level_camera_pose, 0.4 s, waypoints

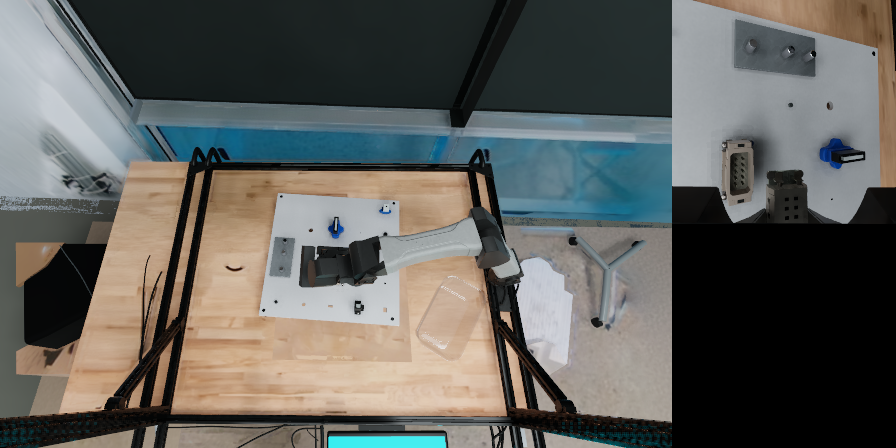R 23 911 309, -34 84 42, 7 -42 90, 32. Camera 1032, 0 91 42, 100 0 0
R506728327466584542507458590032

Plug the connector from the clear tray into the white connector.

R504727326465585540507460591000
